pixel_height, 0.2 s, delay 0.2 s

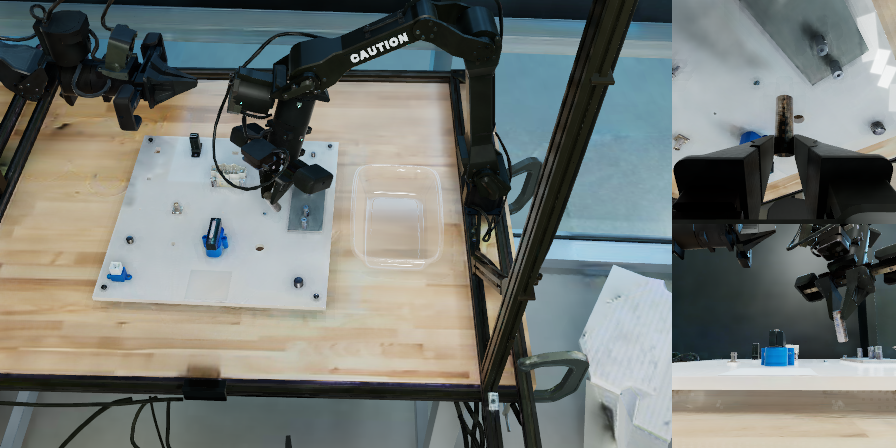R -110 908 829, -28 91 -29, 73 1 -68, 16. Camera 1015, 0 76 64, 100 0 0

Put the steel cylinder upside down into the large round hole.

R261211105496498504484
